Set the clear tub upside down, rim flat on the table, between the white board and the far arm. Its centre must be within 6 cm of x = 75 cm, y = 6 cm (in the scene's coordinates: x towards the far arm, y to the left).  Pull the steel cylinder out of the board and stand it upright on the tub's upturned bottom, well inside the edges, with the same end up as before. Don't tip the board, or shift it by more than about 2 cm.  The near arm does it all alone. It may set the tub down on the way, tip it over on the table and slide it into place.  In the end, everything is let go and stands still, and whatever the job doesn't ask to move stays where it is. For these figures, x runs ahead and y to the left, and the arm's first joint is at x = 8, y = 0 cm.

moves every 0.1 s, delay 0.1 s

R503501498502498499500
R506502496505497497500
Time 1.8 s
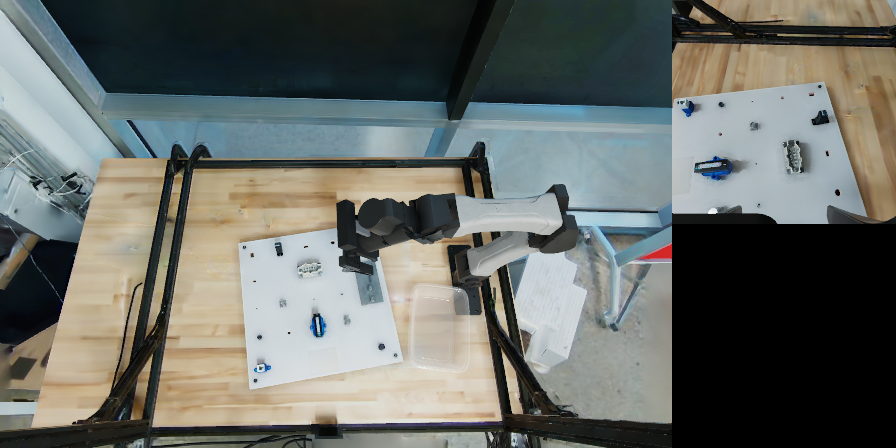C566 R514715328426568498496498600073

R514505491511491493500
R523508487517487488500
R532515485522482482492
R539522487525480478492
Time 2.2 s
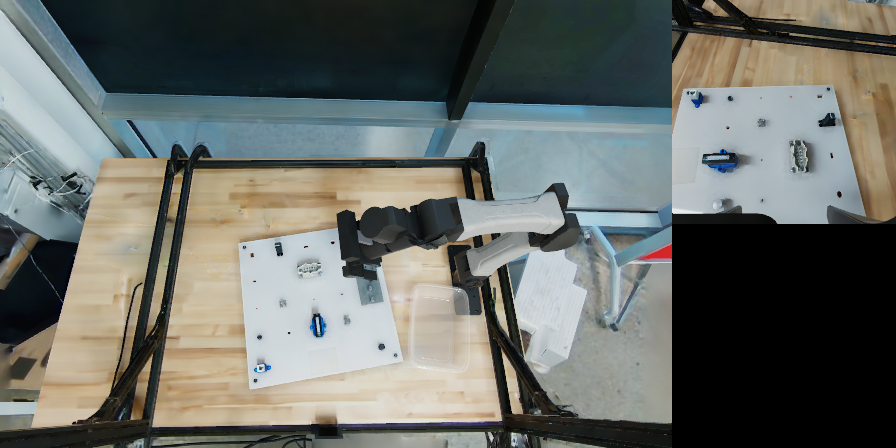C566 R516713323428569496486491599072

R542528489526478474492
R544533491527477472500
R544536492526476470493
R544535493525474470500
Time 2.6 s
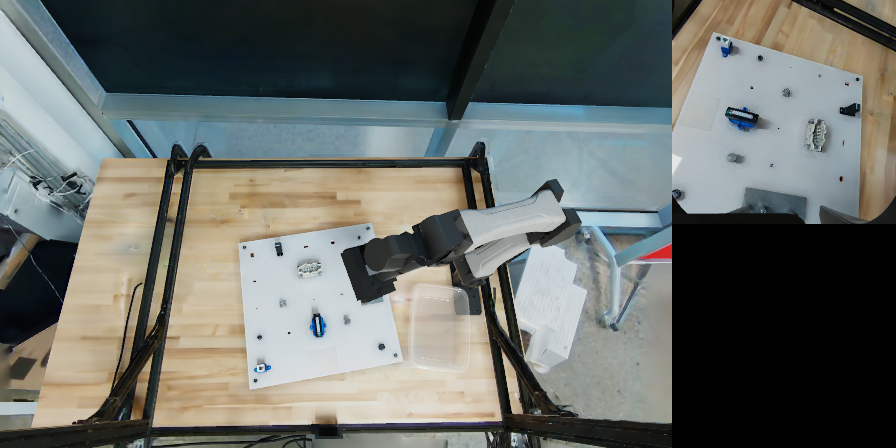C566 R525717316441580495461477589060

R543533493523473470494
R542531493521472471500
R542530492518471471494
R542530491515470471500
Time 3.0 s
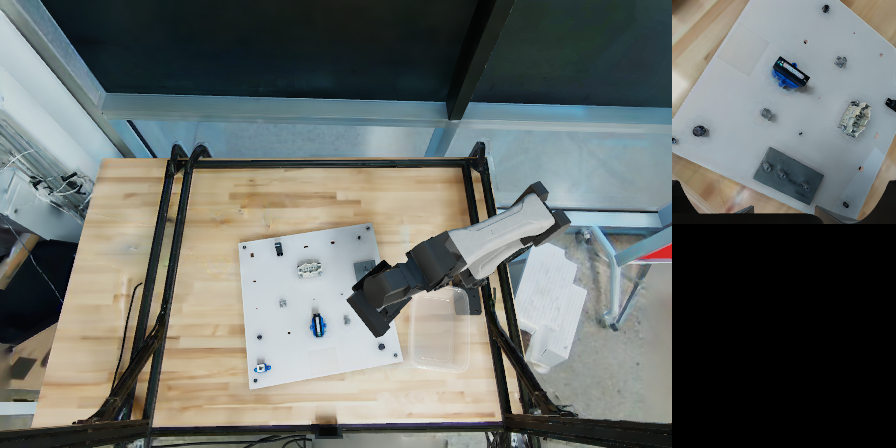C566 R535725310462593498434474570052

R541532490511470470500
R542534488508470469500
R542536488506470469493
R543538489504471468493
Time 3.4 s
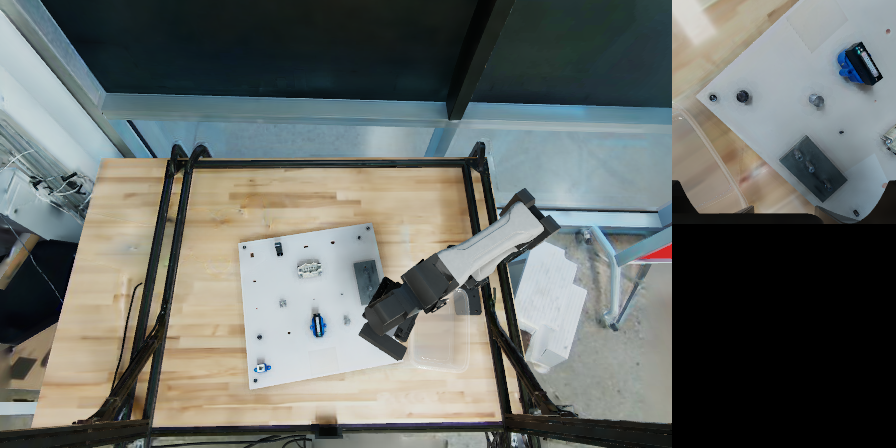C566 R543731306482598499413485547050

R543539491503472469495
R541538492501474470500
R536532495501479474500
R531526497500483478500
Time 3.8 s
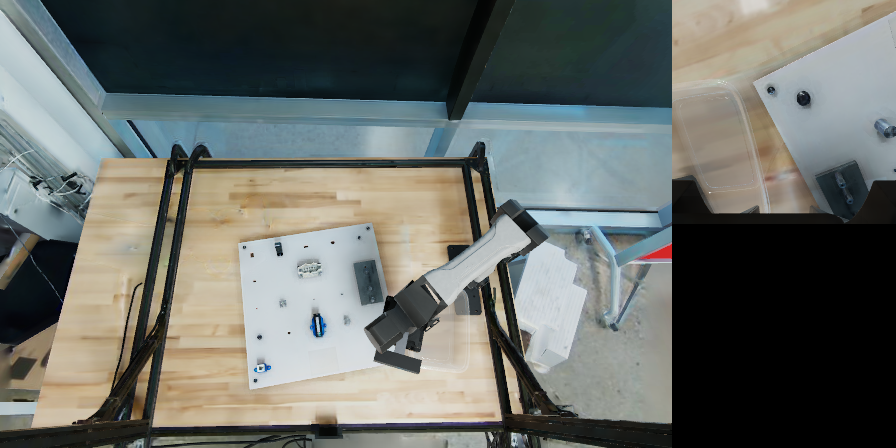C566 R551740300507600496403507521042

R524519501501489483500
R521514504503493487500
R519512506504495489500
R518511507505496490500
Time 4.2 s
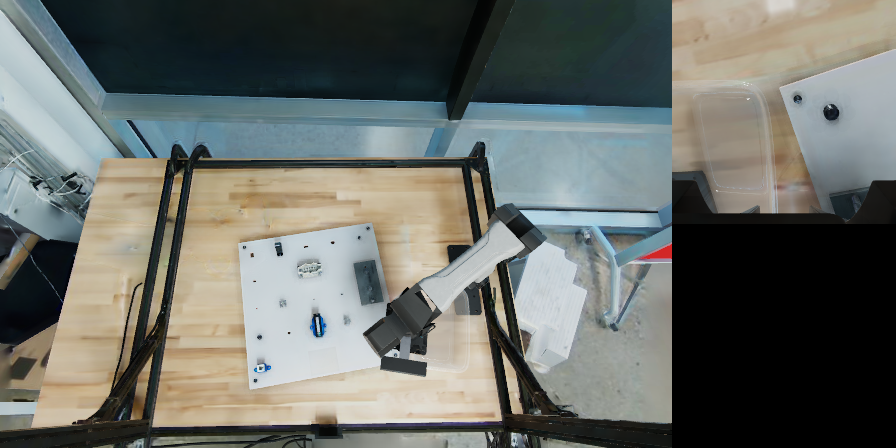C566 R553742299512599494402513514042

R518511507505496490500
R518511507505497490500
R514510506504498491500
R509505505503499494500
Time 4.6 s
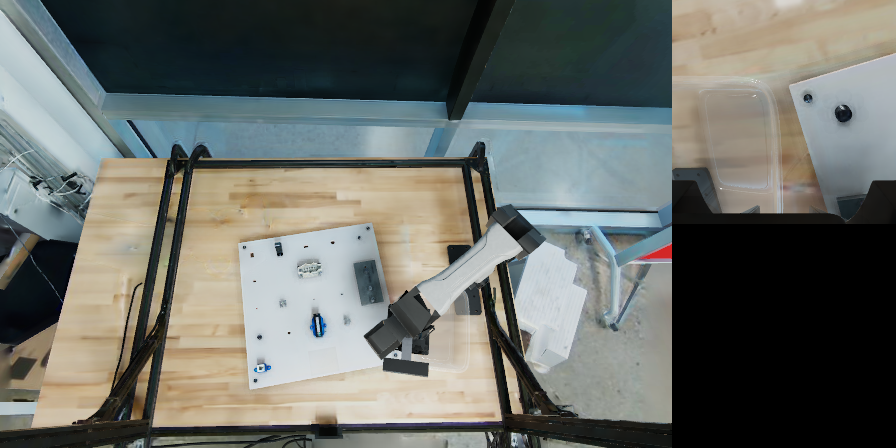C566 R555744299517598497402517512042

R504501502
hold
hold
hold
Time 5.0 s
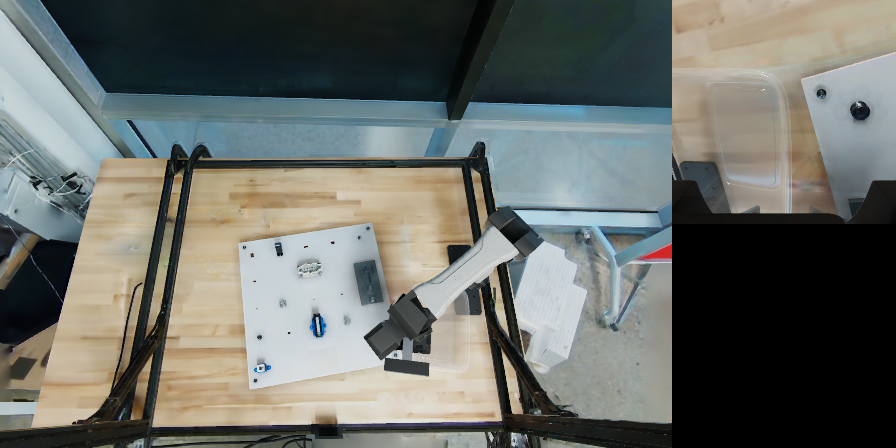C566 R557745300521598499403521512042

hold
R500506499500499499500
R502512499
R504523499499499496500
R503531497498499495500
R499533494497499496489
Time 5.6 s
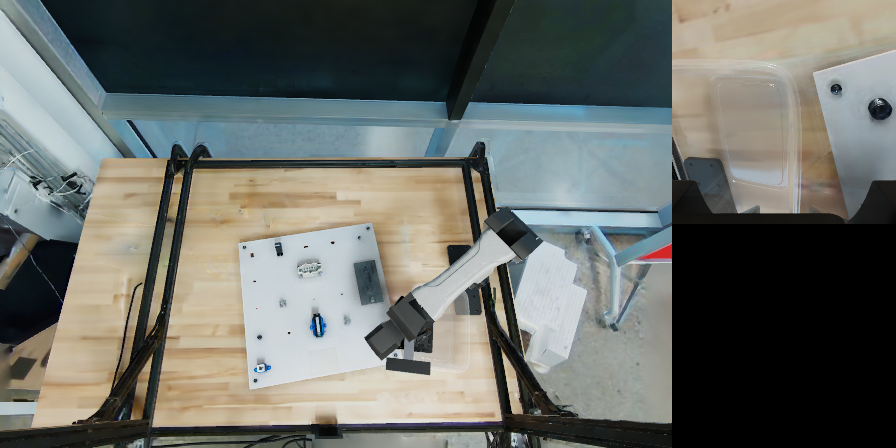C566 R561749302528596502405528512042

R495532492496500498489
R492526491495500501500
R493522492495501501506
R491515493495501503491
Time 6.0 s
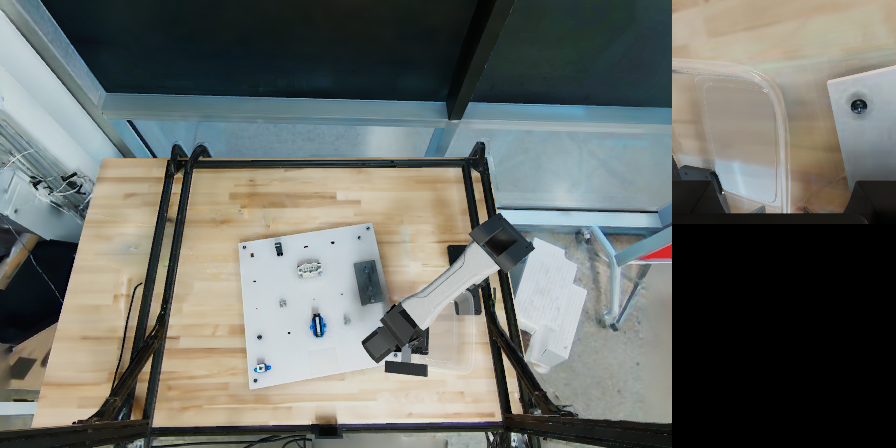C566 R562757302533594502406533511032

R491509494496501503491
R491506494496501504500
R491504495497501504500
R492504496497501503500
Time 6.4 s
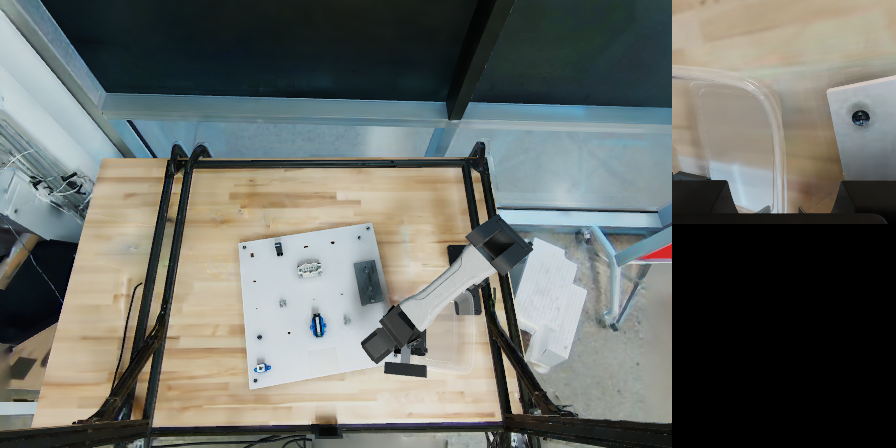C566 R562759301533594501406533510024

R492504497497501503500
R493503497498501503500
R495502499499501502476
R497501500499501501476
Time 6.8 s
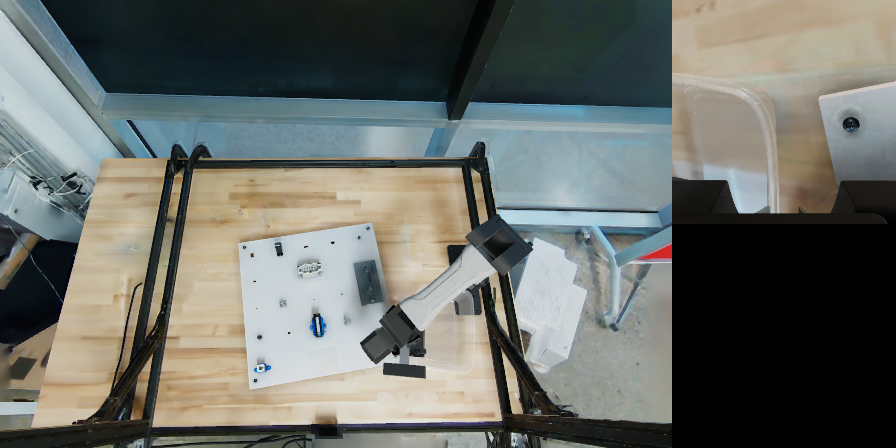C566 R561760300531595499406531509018

R498500501500501500488
R499500501500500500494
R499500500500500501494
R499500500501499501494
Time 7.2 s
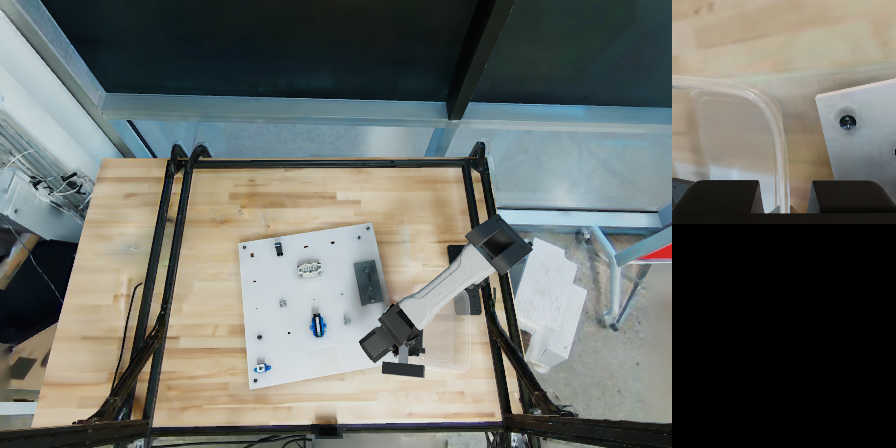C566 R561760300532595498406532510006

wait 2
R499491500
R499482500
R496463500500500503494
R492444499500500505494
R491441500500500507495
R495445503501500507495
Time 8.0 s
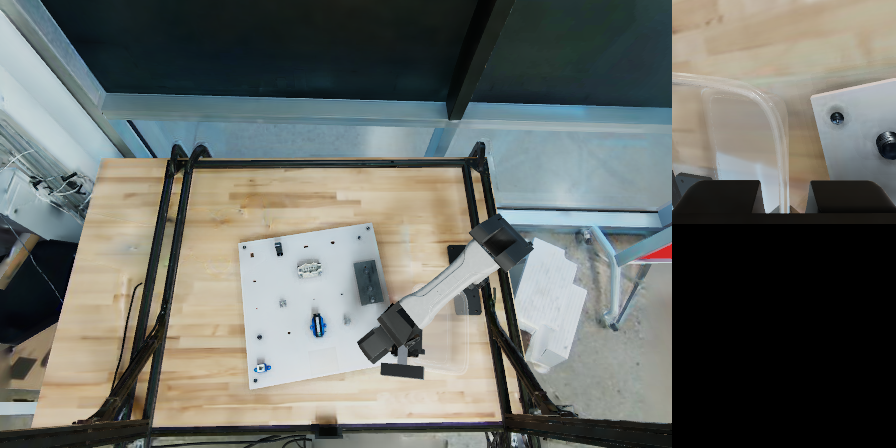C566 R558753298529596496405530509005

R503463509503500503495
R507476510505500500495
R507484509504501500495
R505485507503501501495
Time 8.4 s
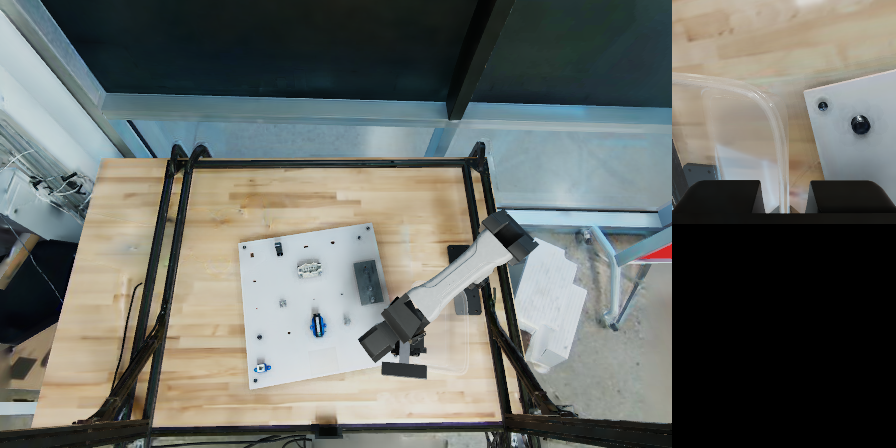C566 R557745298526597497404526509005

R504486505
R503486504
R503487503
R502490501
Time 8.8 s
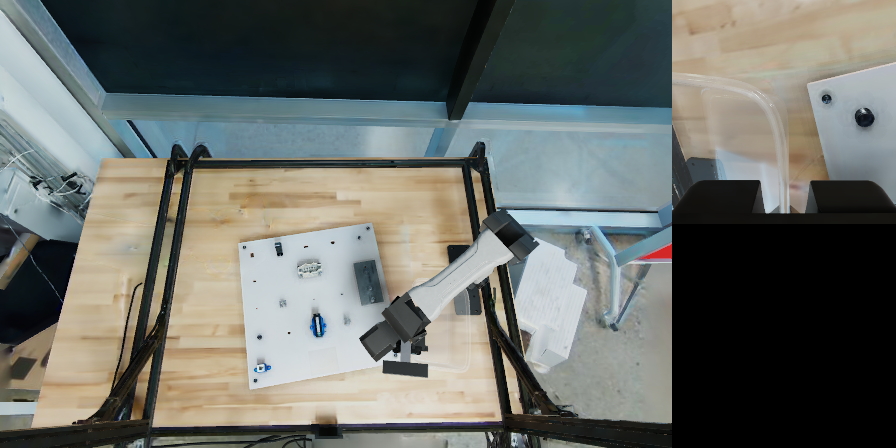C566 R557743299525597498404525510005

R502494501
R502498500
hold
R499501498
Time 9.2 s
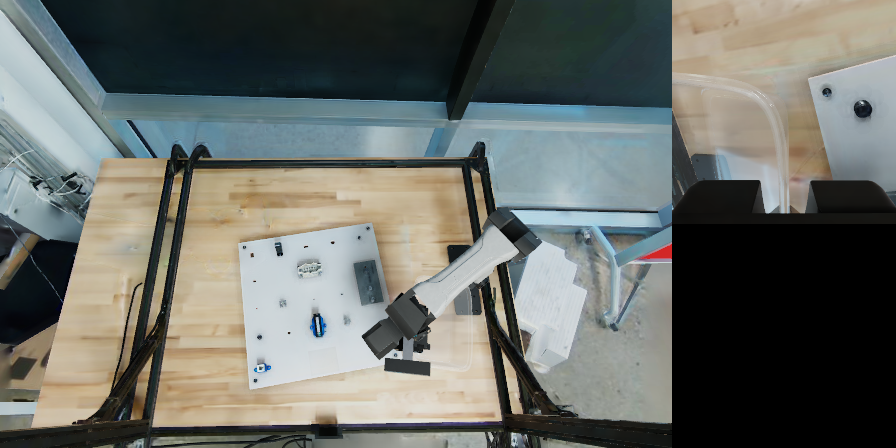C566 R558741300525597498404525511005

R499501498
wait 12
R496497500500499503495
R492492501500499506495
R481479503501499514495
R471468506502498521495
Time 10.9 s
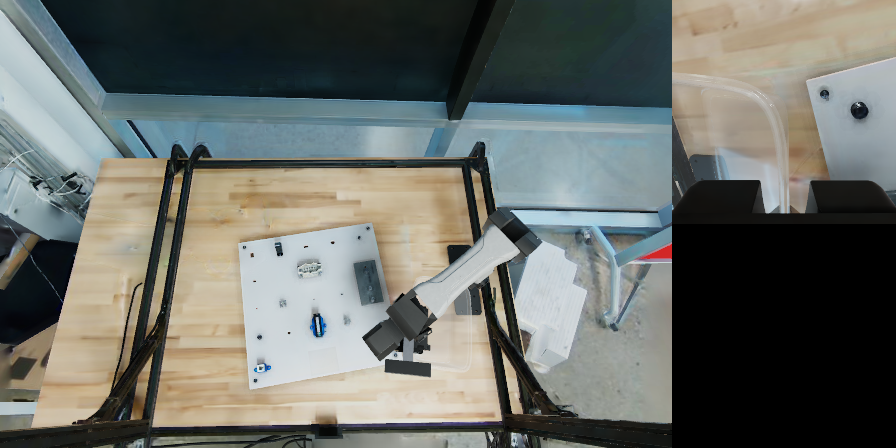C566 R556740299521598498403521510005

R462457509503498529495
R457451513503497532495
R452450516504497534495
R447451518505497534495
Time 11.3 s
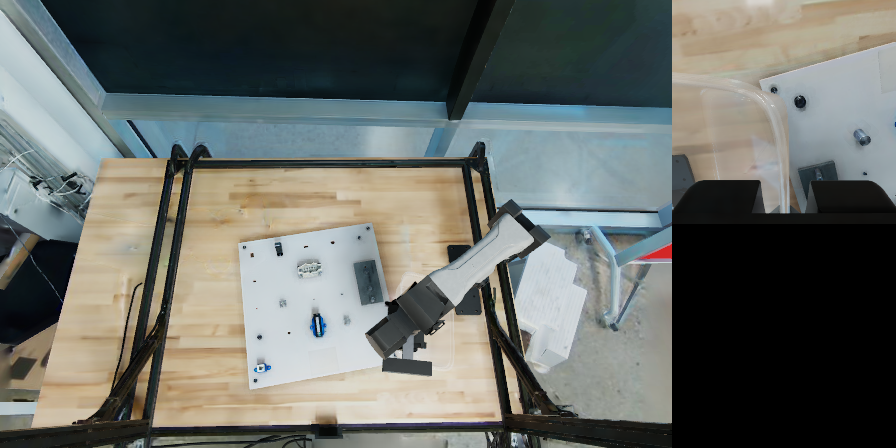C566 R545728300496600499400496508005

R439454519505496535495
R432454518505496537495
R425453519504496537495
R422450518503495538495
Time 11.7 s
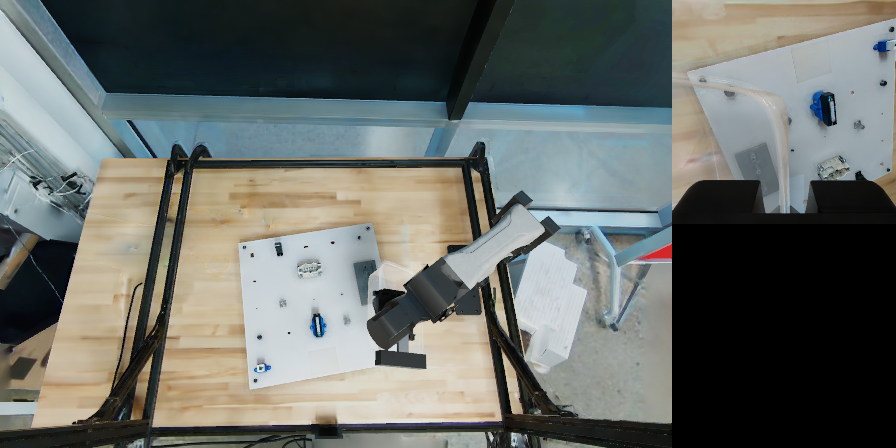C566 R529717303466594501406466504005

R417448517502495538495
R415448516502494538495
R416452514501494536495
R417458512501494535495
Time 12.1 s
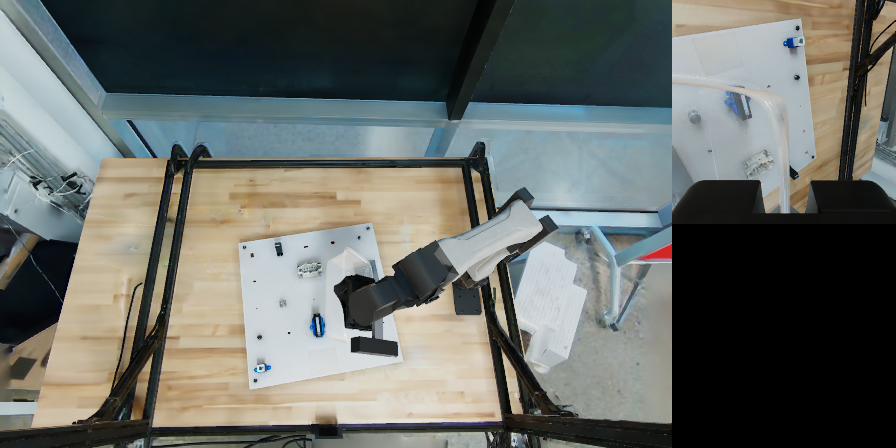C566 R507706307438578499422438501005

R419470510502494531495
R421484509502493528495
R424497508502493524495
R426504508502492523495
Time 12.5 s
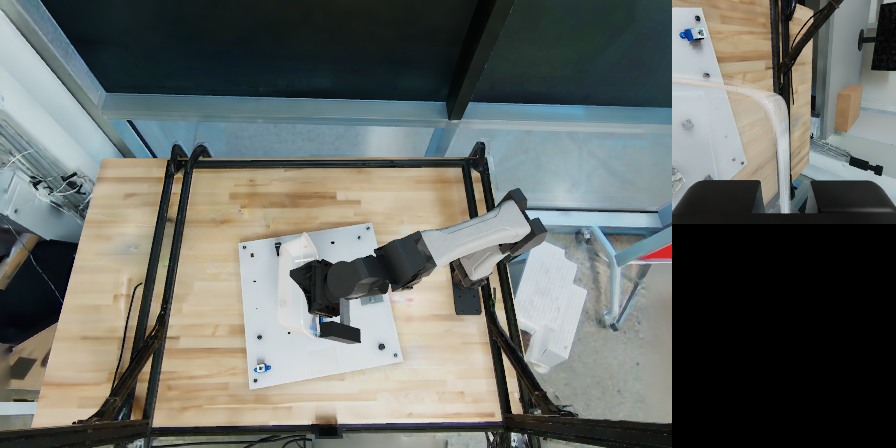C566 R482696312415553497447415500005

R423504507501491523495
R420502508500491525495
R415503508500491526495
R412502508499492527495
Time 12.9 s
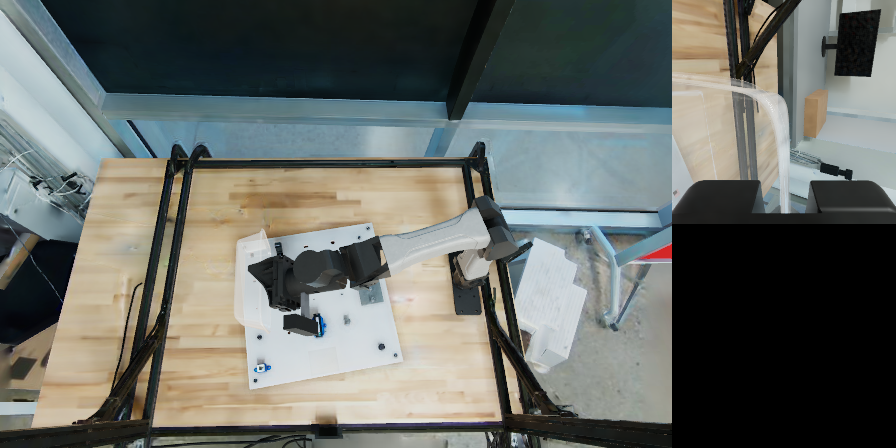C566 R462700315408539494461408499005

R414506505499492527495
R419508505499492528495
R430516504499493527495
R438524504499495525495
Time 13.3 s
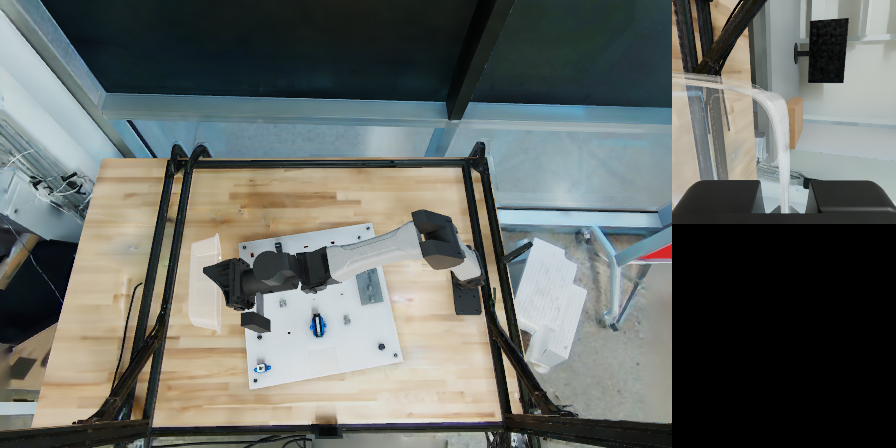C566 R432713316403519488481402500005

R453530504500496521495
R463532504501497518495
R477522505501498514495
R484511507501498513495
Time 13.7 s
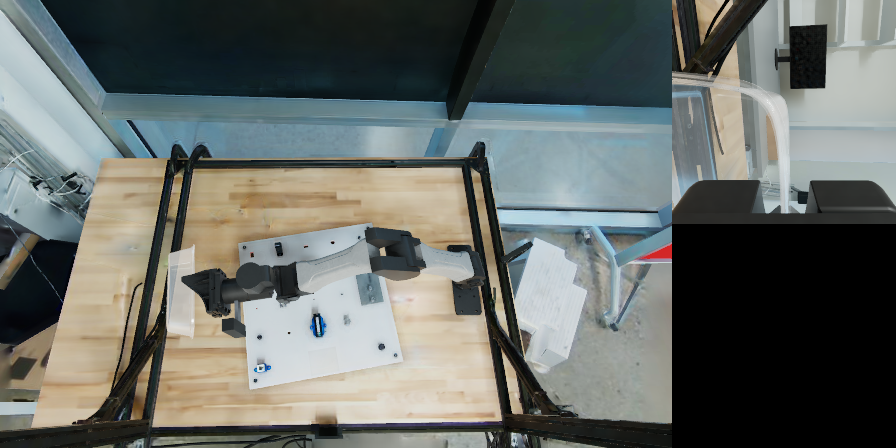C566 R420728315401508485492400502005

R492497509501499511495
R495488509502499510495
R496488510502500507495
R497492509502500505495
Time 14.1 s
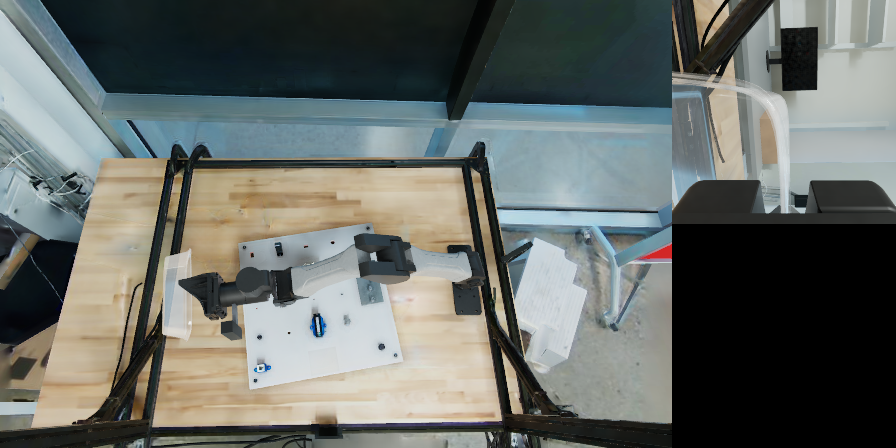C566 R418730315401501485499400503005

R497497510502500504495
R498501510502500503495
R498503509
R498505506
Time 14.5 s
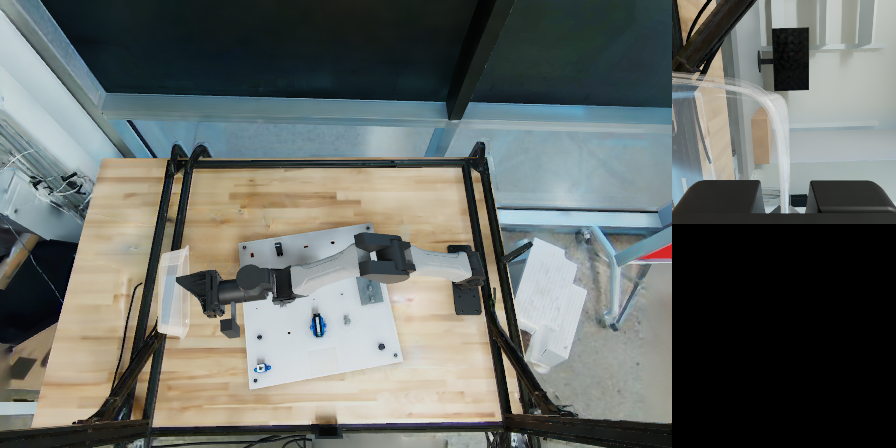C566 R417728316401498485502400502005

R499505502
R500503497
R500499496
R500498496
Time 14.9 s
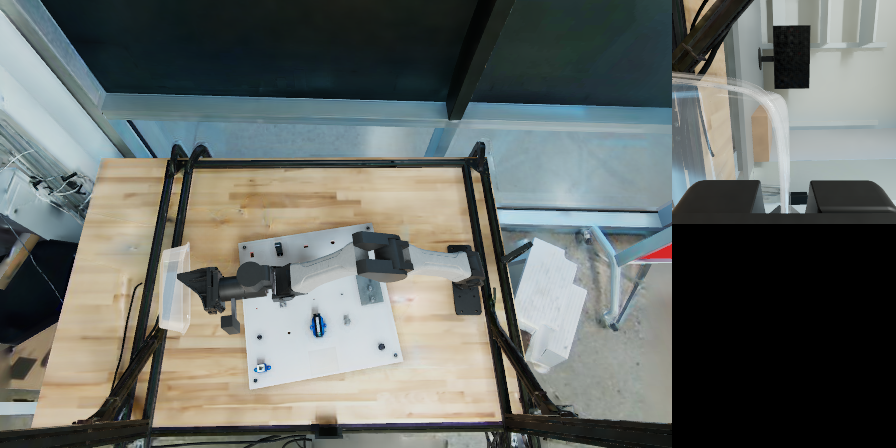C566 R417730318401498485502400501005

R500498497
R500499498
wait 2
R500502500
R500506500
R500507500
R500510500
R500513500
R501514500
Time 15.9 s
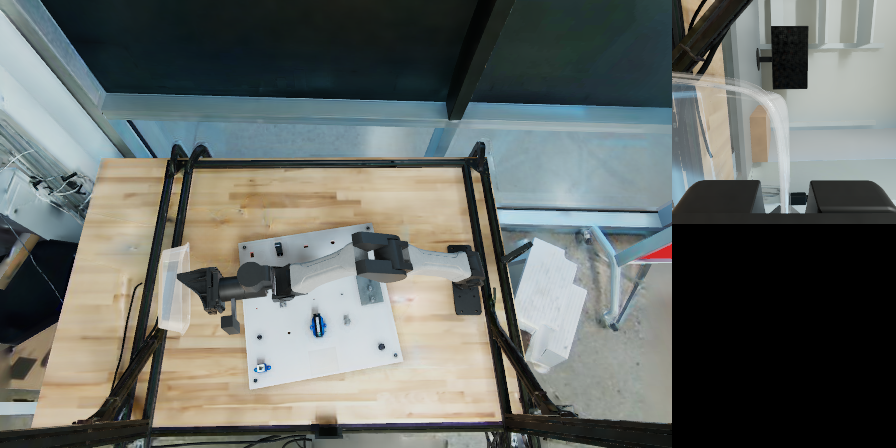C566 R417730318401497485503400501005

R501515501
R501515501
R501515500
R501517500
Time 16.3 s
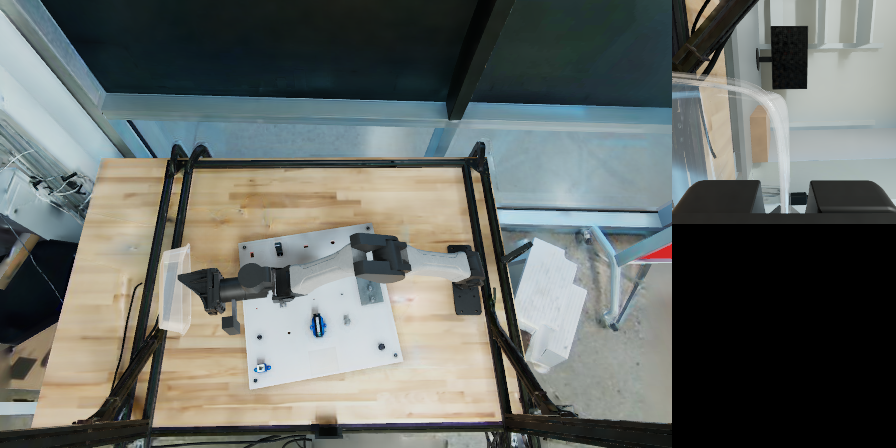C566 R417732318401496485504400501005

R501519500
R501517501
R502517501
R502517500
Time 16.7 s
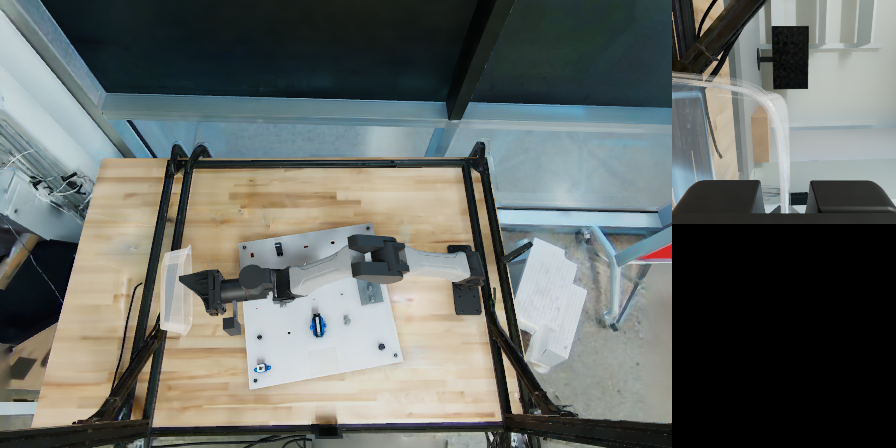C566 R417734318401496485504400501005

R502517500
R502520501
R502522501501500497495
R502522500501500496495
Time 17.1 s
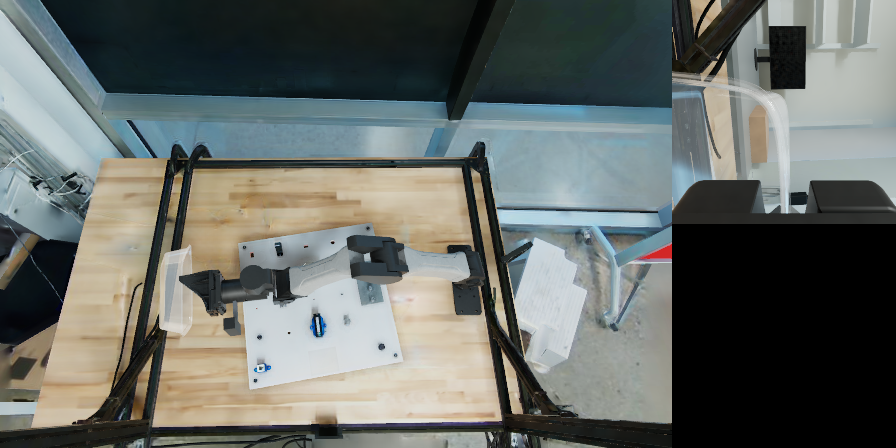C566 R417734318401494485506400501005

R502525500501500495495
R501527500500500495495
R501527501500500495495
R501530500500500494495
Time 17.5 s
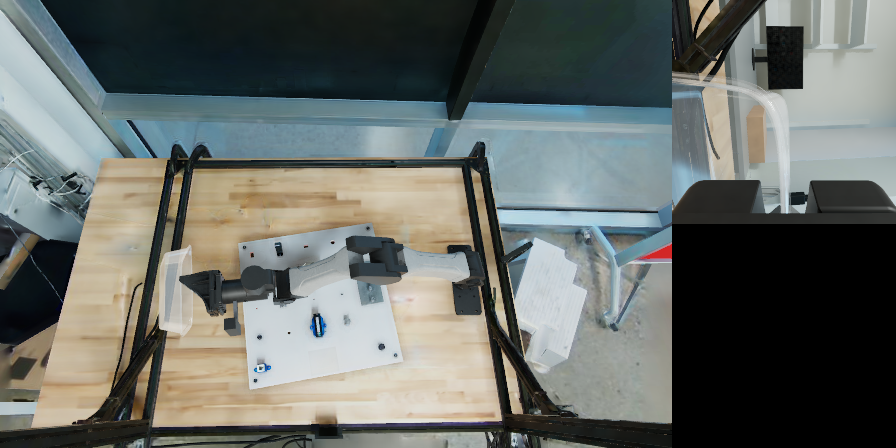C566 R417734318401492485508400501005

R501532500500500494495
R501532500501500493495
R501535500501500493495
R501537500501500492495
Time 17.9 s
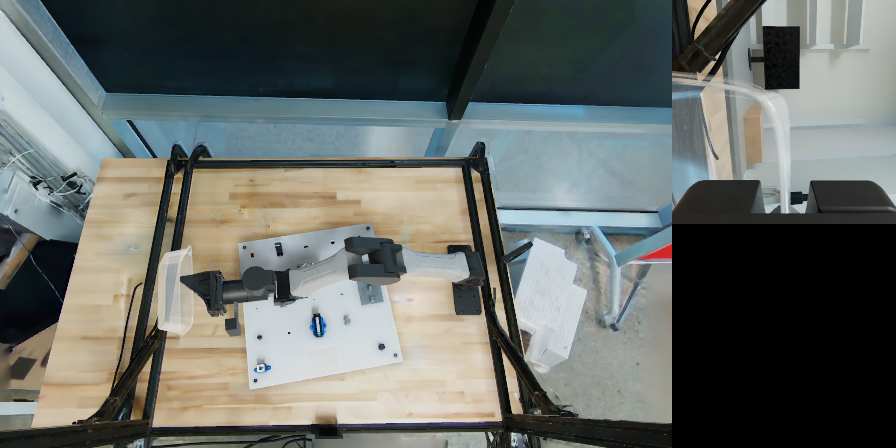C566 R417735318402490485510400501005

R501536500501500492495
R501538500500500491495
R500500500500500500495
hold
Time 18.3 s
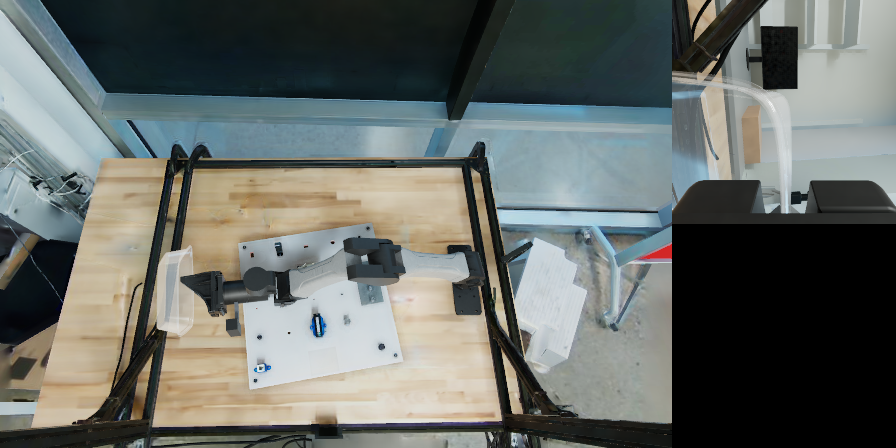C566 R417735318402489485511401501005

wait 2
R503501500
R506500501499500500495
R509506502499500498514
R513510502499500496500
R514515502500500489514
R515511502501500483500
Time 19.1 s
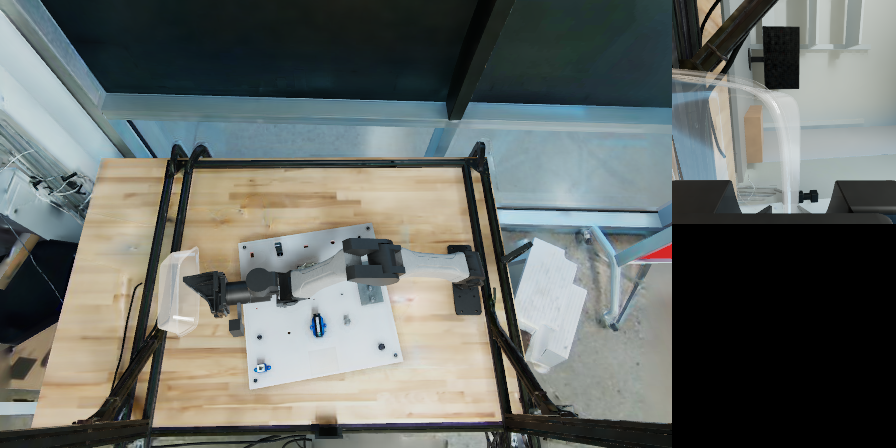C566 R418739318402490485510400501021

R514505503502500480510
R514508503502500478512
R514510501502499478520
R515511498502498478510
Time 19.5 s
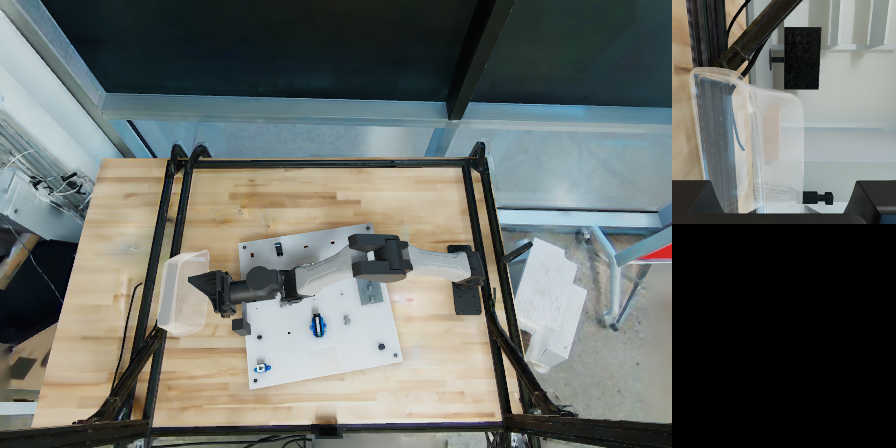C566 R421741319401506484495400499035

R515508497501492478519
R516504496500486478509
R516501497499483478517
R515499502498482479508
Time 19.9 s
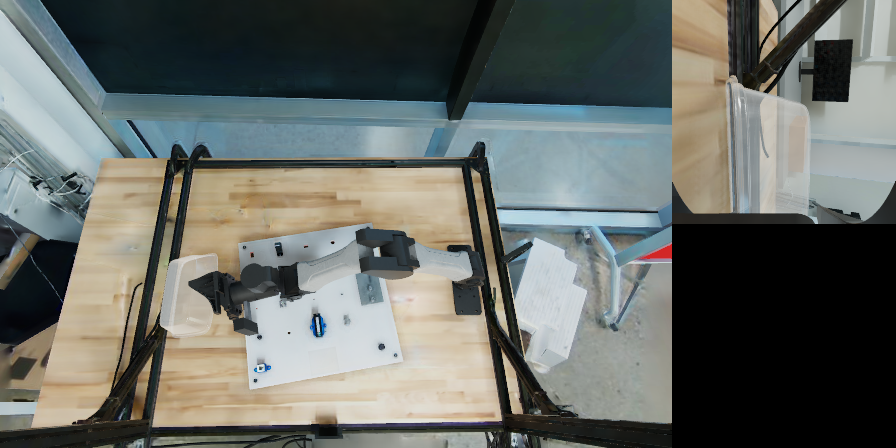C566 R423744316406523474477403497058

R515499504497482479516
R515497501496481480508
R516495498495480481506
R518496497494480482500
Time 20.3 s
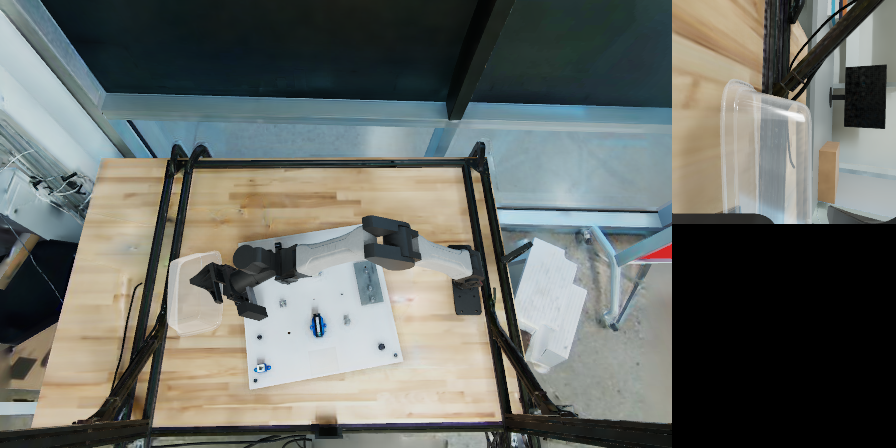C566 R425748318416536461462408495075

R519499498494482483500
R520506499494485483500
R521515500496488483500
R522523500497491483500
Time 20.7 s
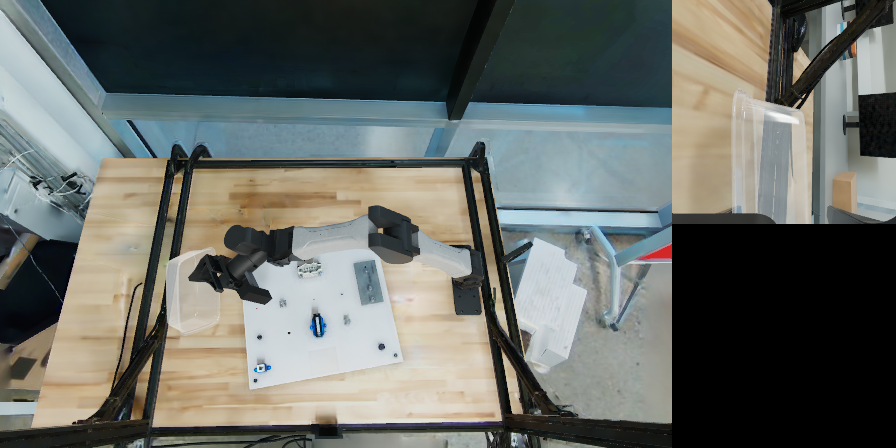C566 R427743319428542445454411493074

R521527500498493483500
R520528501498494484500
R519526503498496486500
R519523505499498487500
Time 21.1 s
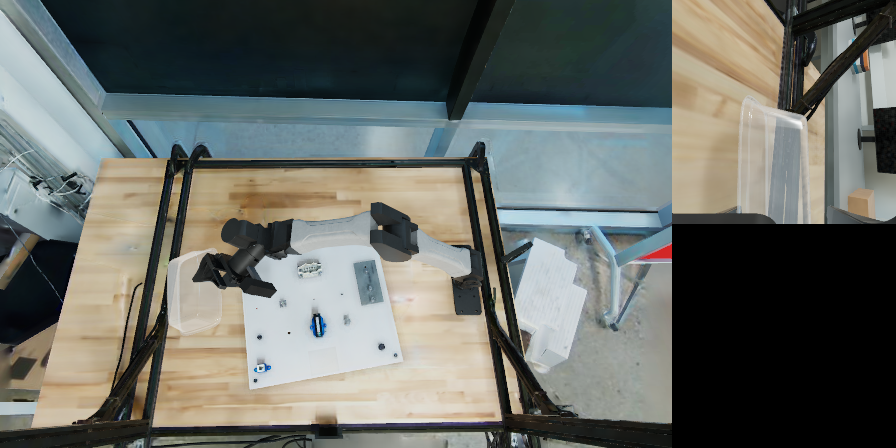C566 R429744318434546440448415491074

R520520506500500489500
R521517505500500491500
R522511505500500493500
R524504505500500494500
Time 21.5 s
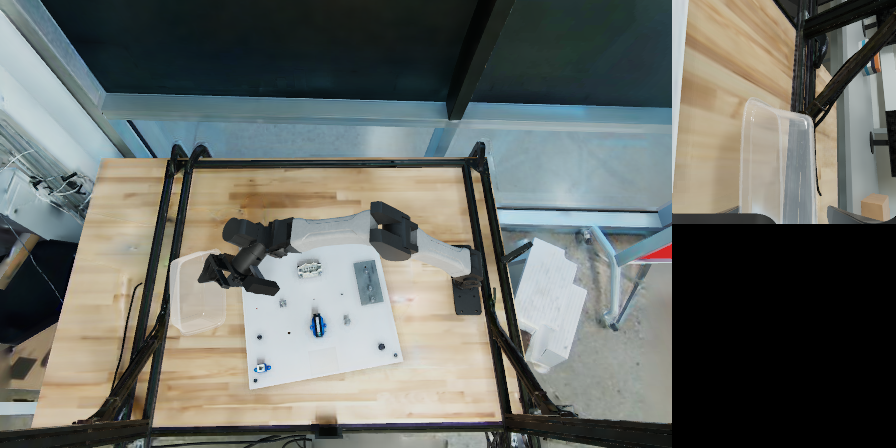C566 R432749319438550439443418491074

R523487507
R522471507500501501500
R524459507500501503500
R526457507500501504500
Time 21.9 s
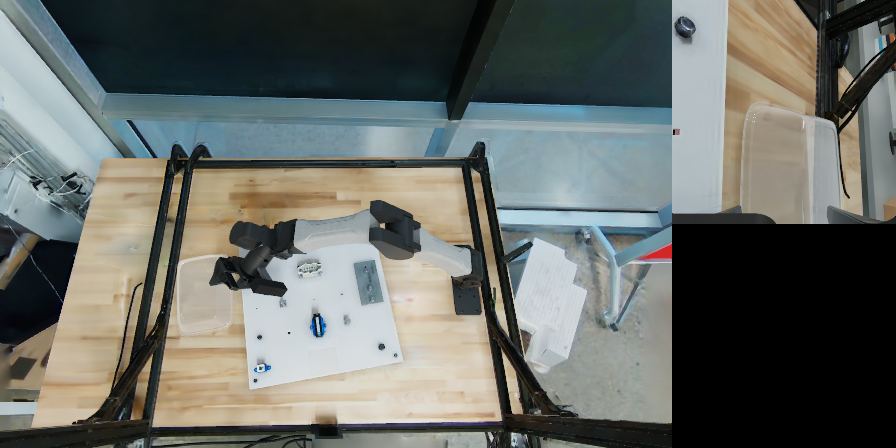C566 R438754320441554439438422491074

R523464507500500503500
R521474507
R516485506
R515492505
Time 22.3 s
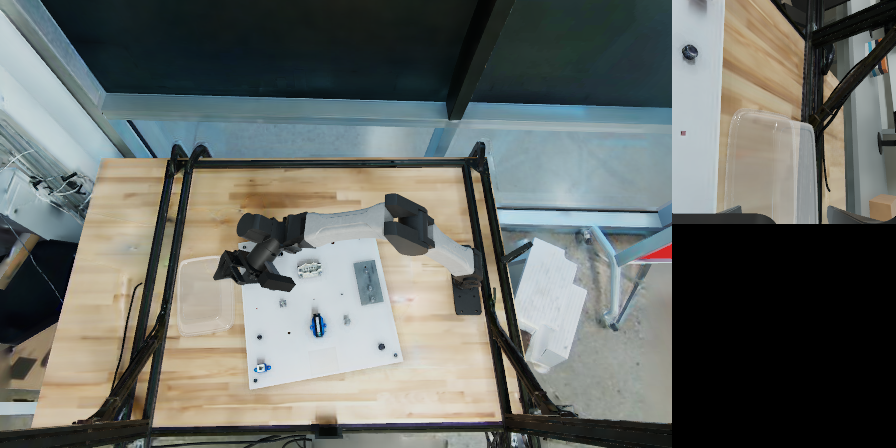C566 R442745321440552439441420491074

R512492503
R510489503
R509487503
R509487503
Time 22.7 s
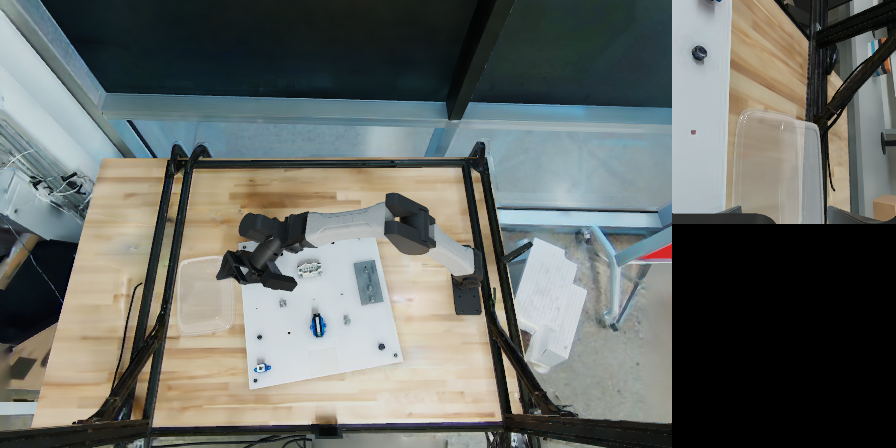C566 R443746321440552439440421491074

R508487503
R505488503
R503494502
R502501500
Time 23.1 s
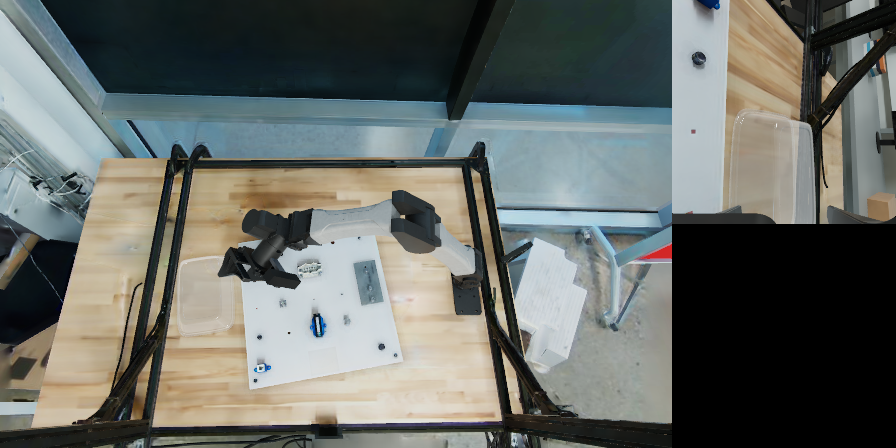C566 R445742322439551439441419491074

R502507499
R502508499
R501506499
R501506499
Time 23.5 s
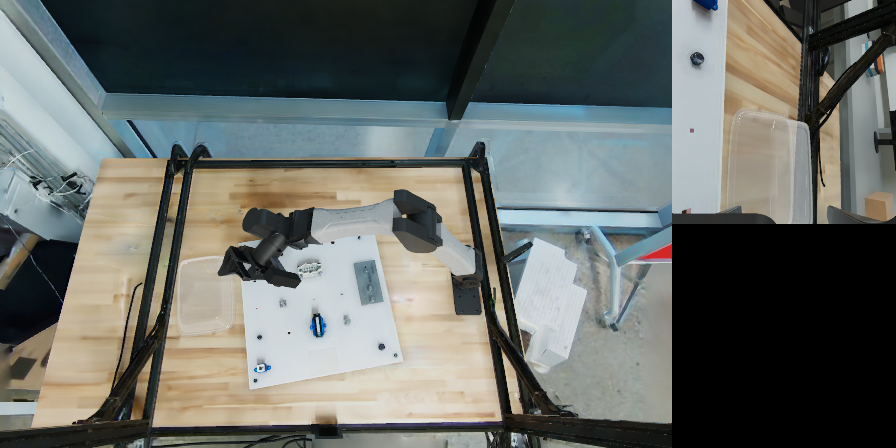C566 R445742322439551439442419491074

R501505499
R501505499
R501505499
R501505499
R501505499
R501505499
R500505499
R500504499
R500504500
R500503500
R499503500
R499503500
R503492499499503499500
R508482498498505499500
R519479495495512493500
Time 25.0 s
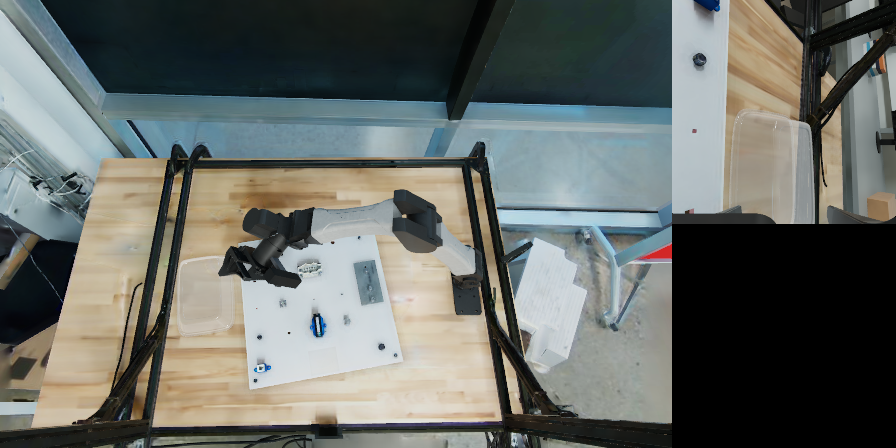C566 R446743322440552439440421492074

R528472492492519489500
R536463487488525488500
R539460483485529488500
R541467484482532489500
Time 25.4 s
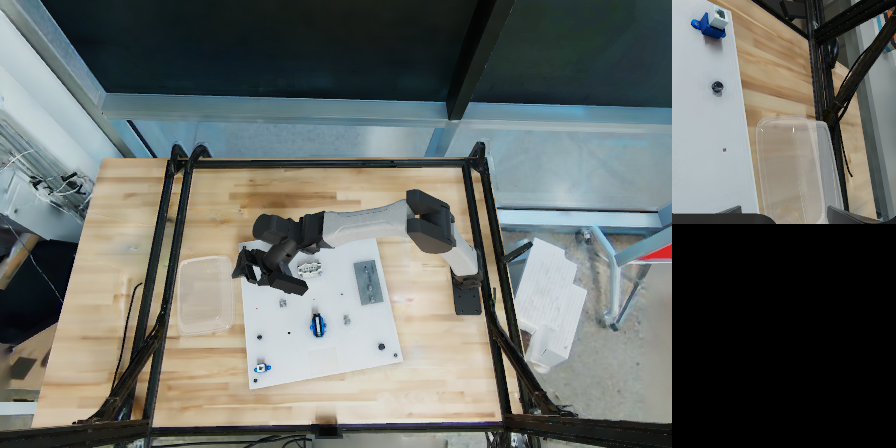C566 R458741318439558445427432510074

R538475487480535490500
R537481489478537492494
R536483489477538494494
R536479488475539497492
